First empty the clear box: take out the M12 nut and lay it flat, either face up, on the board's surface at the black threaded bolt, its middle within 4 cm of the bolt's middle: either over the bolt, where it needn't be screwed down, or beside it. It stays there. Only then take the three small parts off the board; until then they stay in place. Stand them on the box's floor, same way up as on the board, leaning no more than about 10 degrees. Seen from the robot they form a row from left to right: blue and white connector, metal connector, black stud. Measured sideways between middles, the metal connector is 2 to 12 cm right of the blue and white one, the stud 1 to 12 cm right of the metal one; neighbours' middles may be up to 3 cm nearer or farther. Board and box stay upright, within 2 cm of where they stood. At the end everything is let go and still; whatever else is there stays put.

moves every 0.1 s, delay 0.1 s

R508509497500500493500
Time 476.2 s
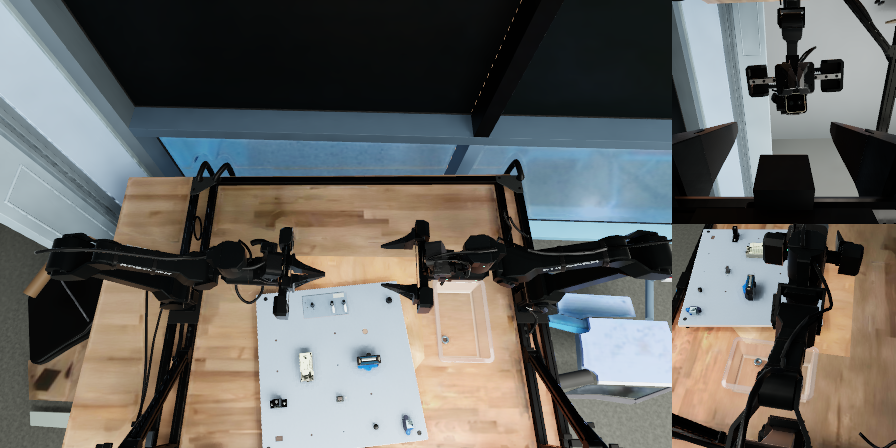C566 R524704316400508504495498400080

R515518494500500486500
R520525493500499481500
R522526492500499480500
R523525493501500480500
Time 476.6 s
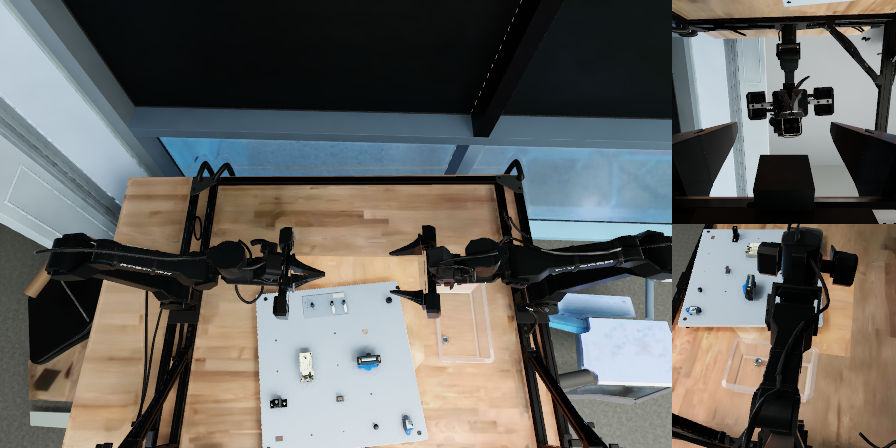C566 R530710313404527504496498400080

R523527492501500480500
R523526492500499480500
R523526492500499480500
R524526491500499479500
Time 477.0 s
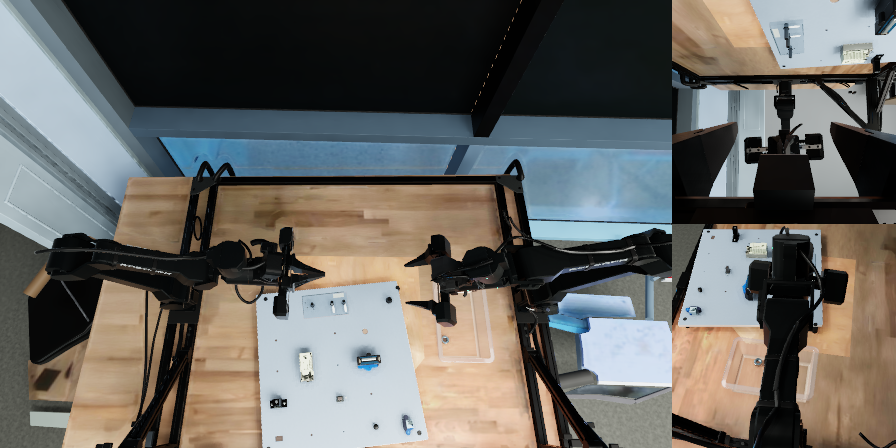C566 R540721310415553503496499400080

R524527491500499479500
R524527492500500480500
R524527492501499480500
R524526492501499479500
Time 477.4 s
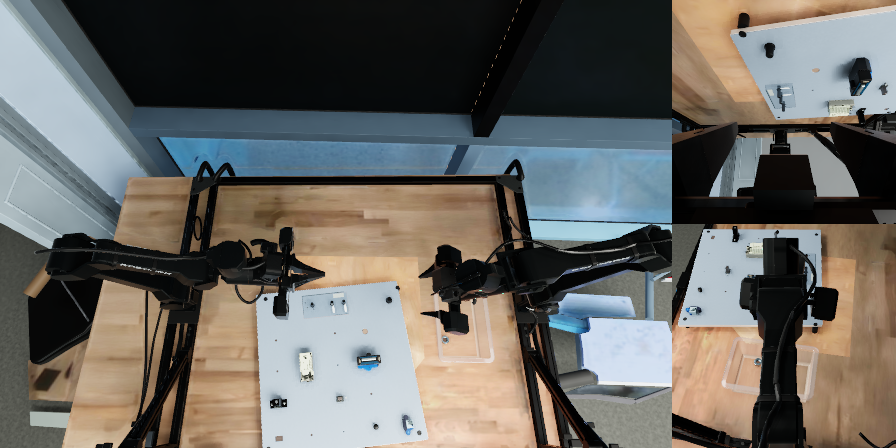C566 R549731306433574502497499400080

R524526492501500479500
R524527492500500479500
R524526492500499480500
R515516495500500488500
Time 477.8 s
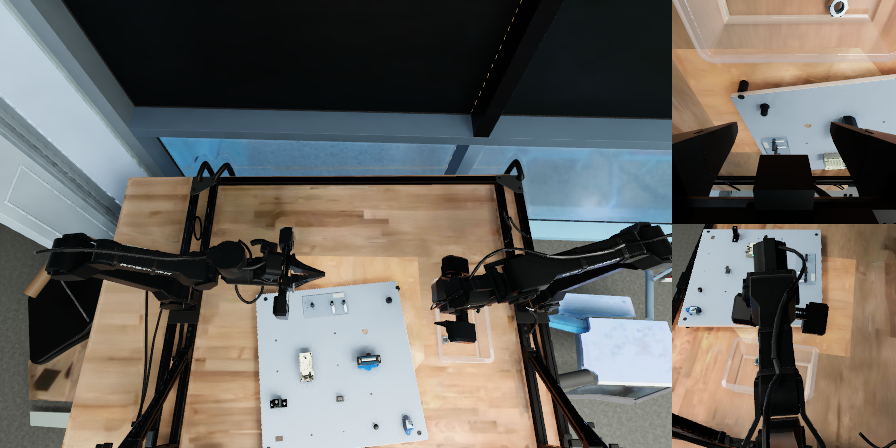C566 R559741303457590501497500400080

R513513495500500490500
R513514495500500489500
R514515495500499488500
R510510497500500492500
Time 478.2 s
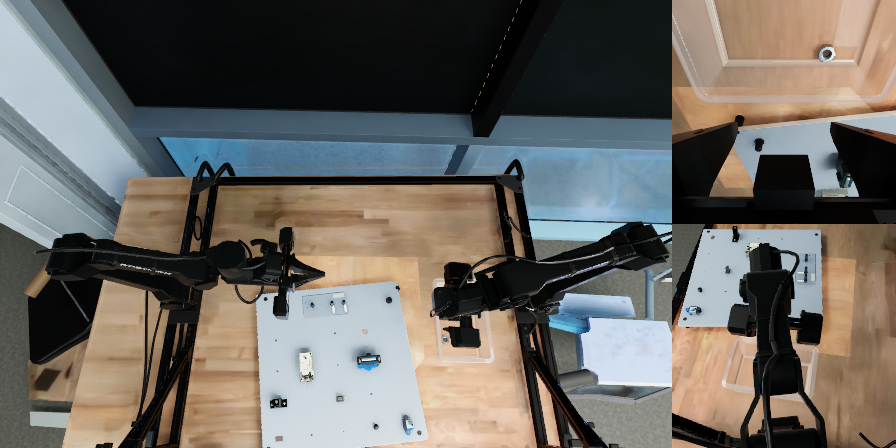C566 R565747300472596501498500400080

R507508497500500494500
R507508498500500494500
R507508498500500494500
R506506498500500495500
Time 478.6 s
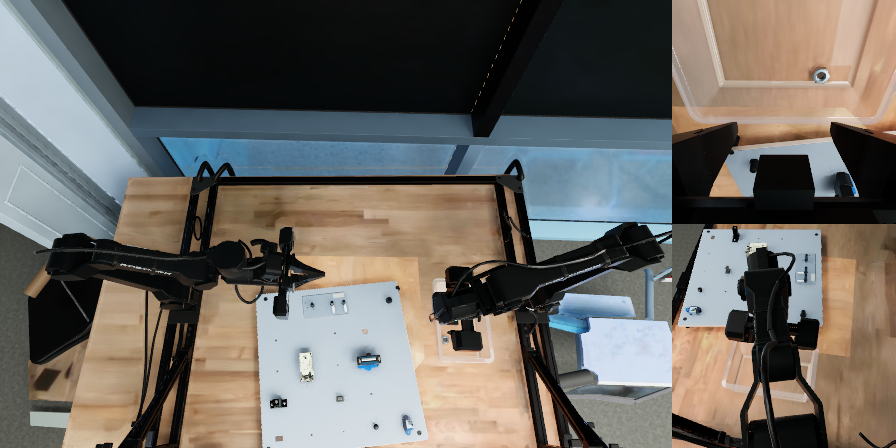C566 R568750299481598500499500400080

R505505498500500496500
R505504498500500496500
R505505498500500496500
R504505498500500496500
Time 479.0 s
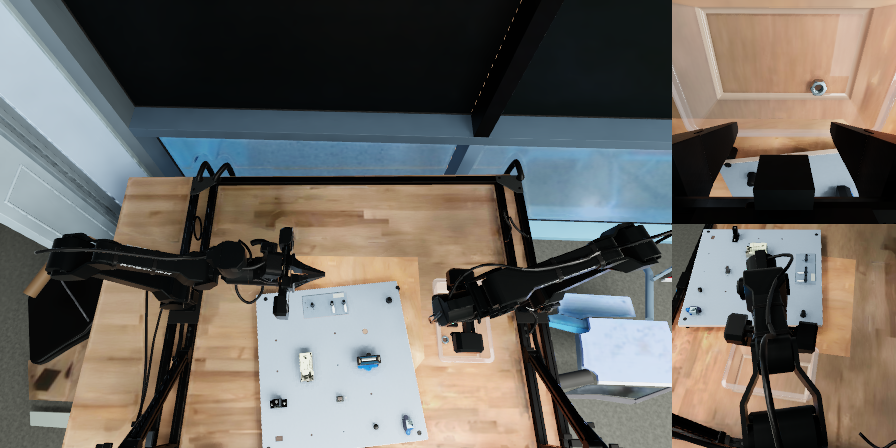C566 R570752299486599501499500400080

R503503499
hold
hold
hold
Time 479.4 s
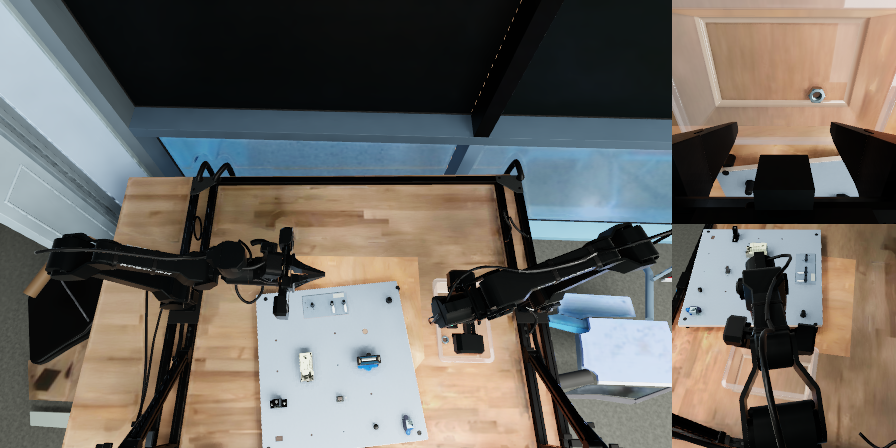C566 R571753298489599500499500400080

hold
R500503500
R500506501
R500507500
R501507501
R501507501
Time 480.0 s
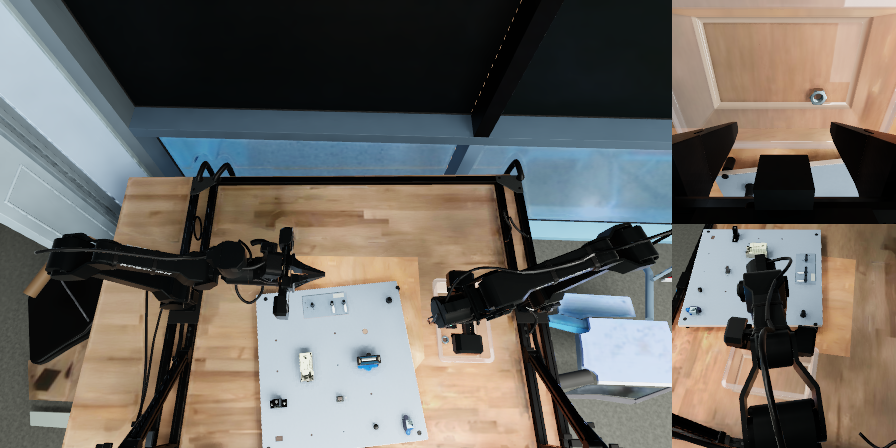C566 R571754298489599500498500400080

R500506501
R500506500
R500507500
R500507500
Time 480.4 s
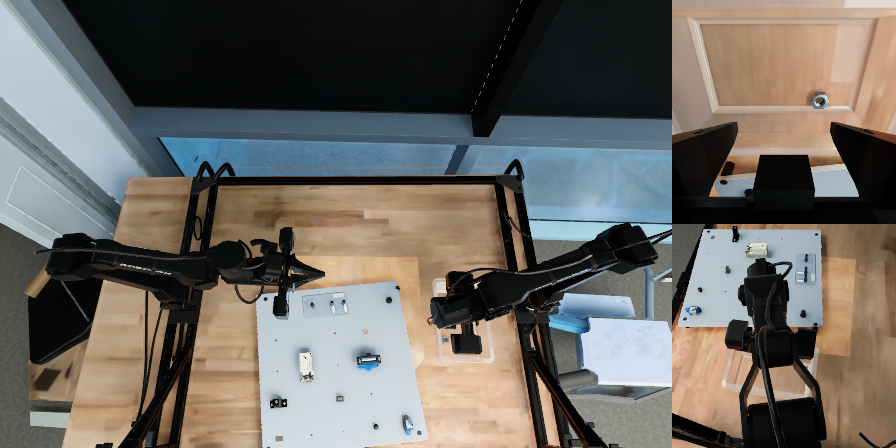C566 R571757298489599500498500400080

R500506500
R501506500
R501507501
R500507501
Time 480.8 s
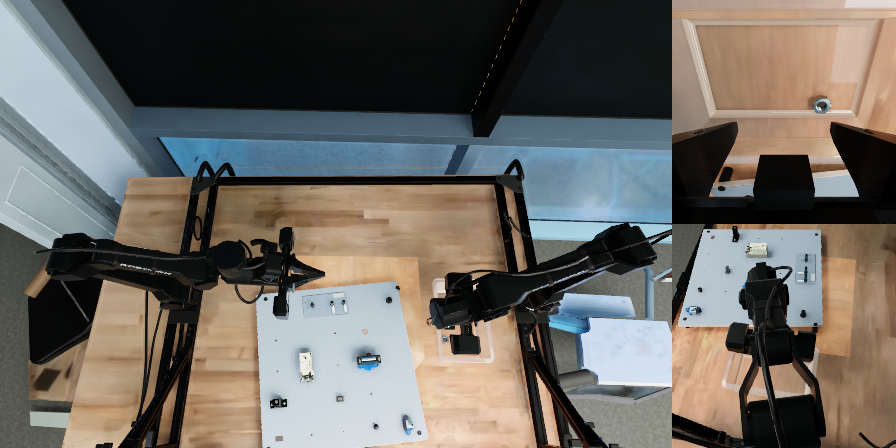C566 R572759298489599500498500400080

R501507500
R501507500
R500507500
R500507500
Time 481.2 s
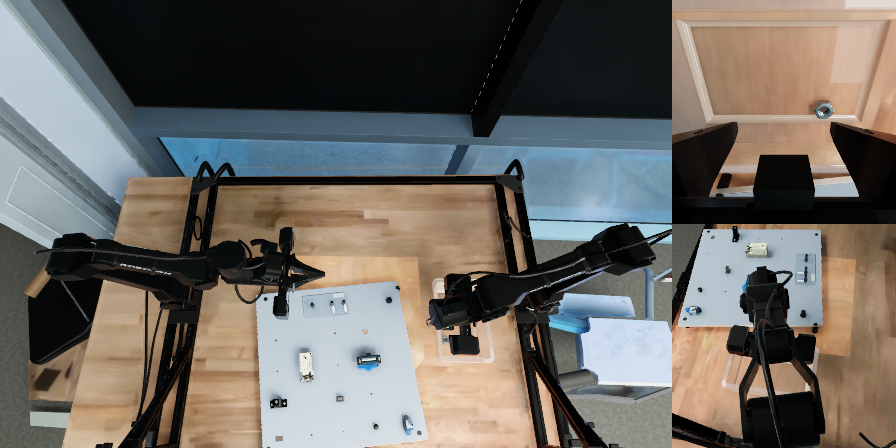C566 R572762299489599500498500400080

R500507500
R501507500
R500507500
R500507500
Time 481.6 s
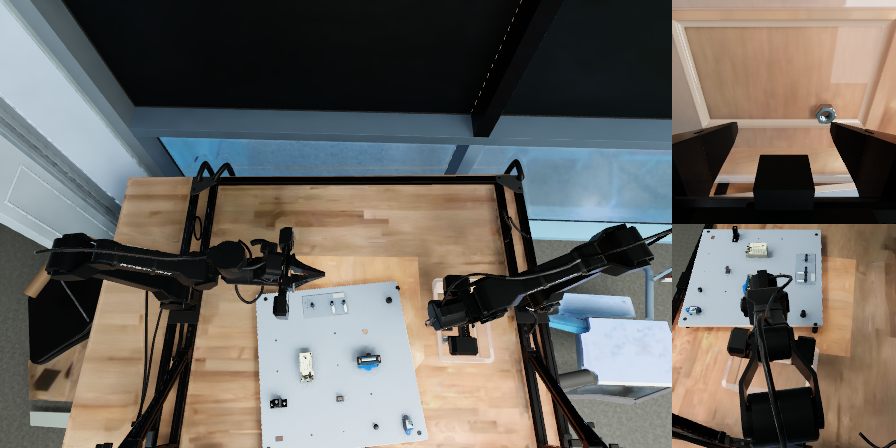C566 R572764299489599500498500400080

R501507500
R500506500
R500507500
R500507500
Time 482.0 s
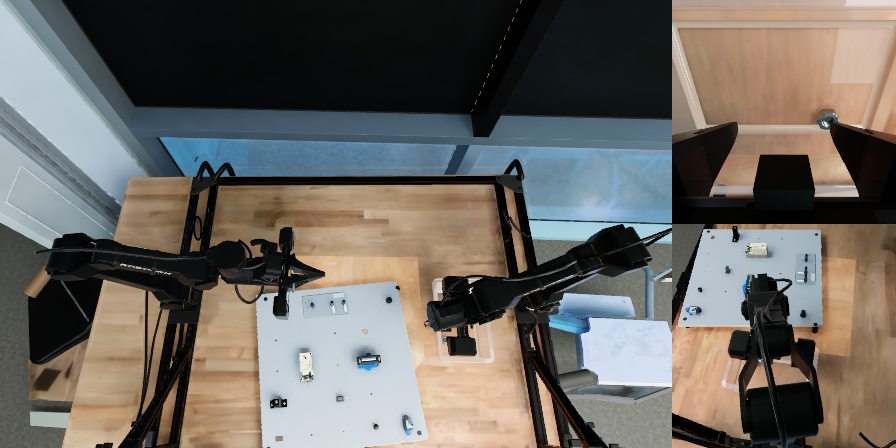C566 R571767299489599500498500400080

R501507500
R501506500
R500506500
R500507501
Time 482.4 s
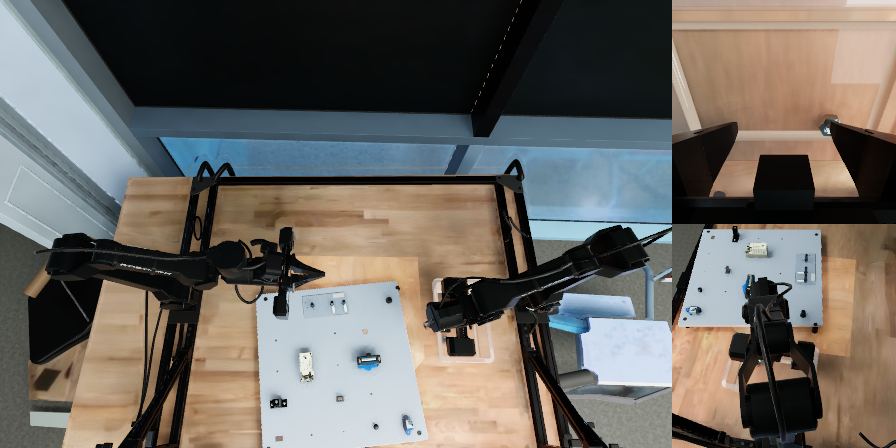C566 R572769299489599500498500400080

R501505501
R500500500
hold
hold
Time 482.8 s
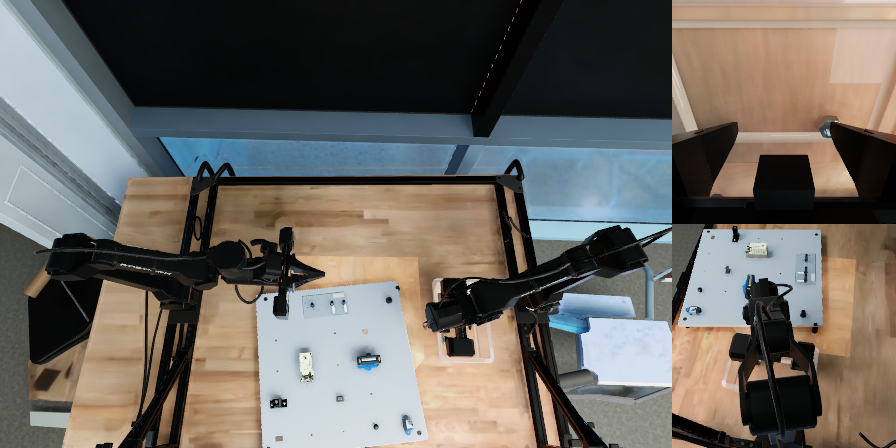C566 R571770298489599500498500400080

hold
hold
R500499499499500500466
R501496498499500501466
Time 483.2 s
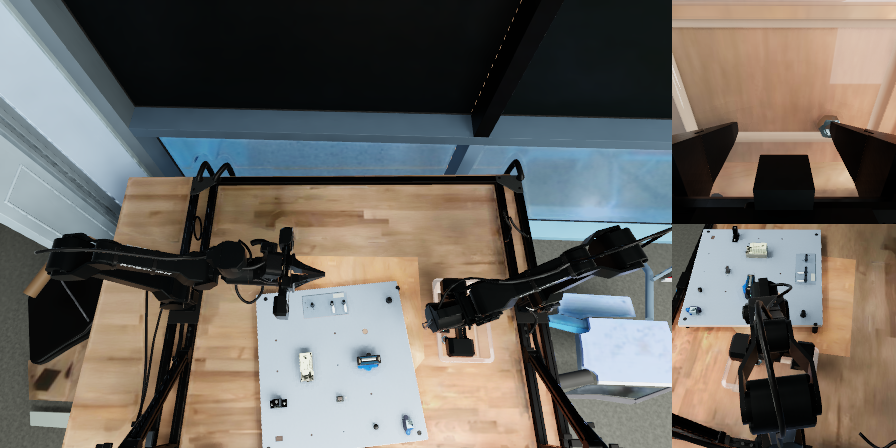C566 R571770298489599500498499400075

R500495498500500501477
R500496499500500500495
R500498497
R500499495498500500500
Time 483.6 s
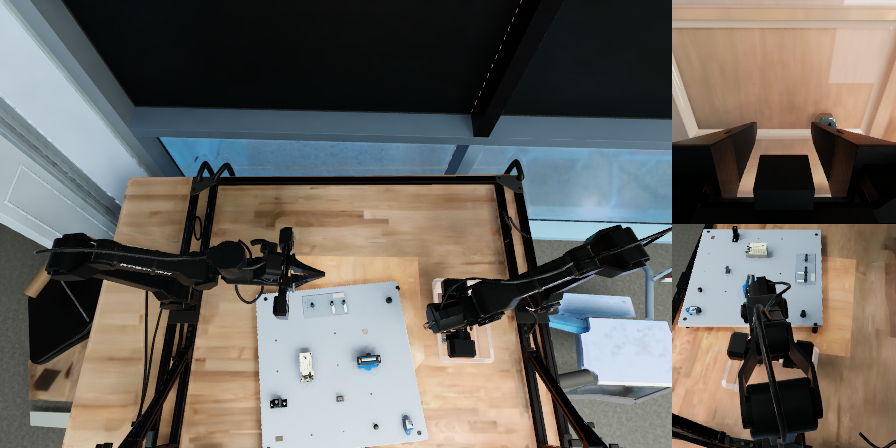C566 R571768298489599499498499400047

R501499493
R500500496
R500500495
R500500495499500500500
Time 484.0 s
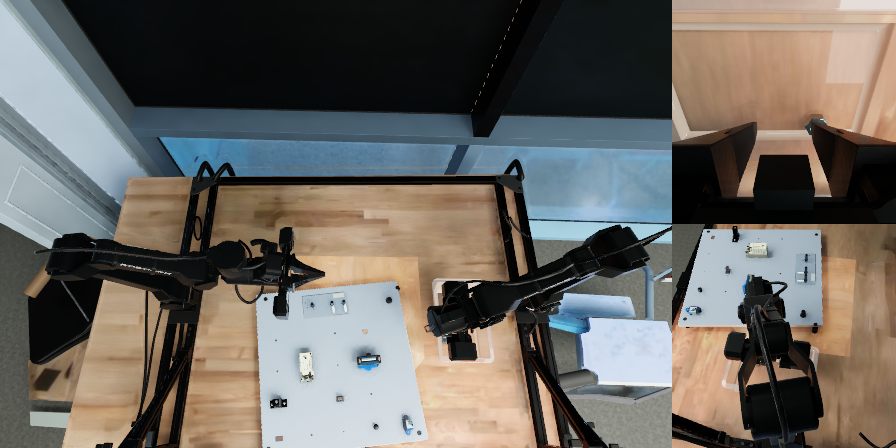C566 R572768295489599498499498400047

R500499494498500500500
R500499496
R500499495
R500499494498500500500
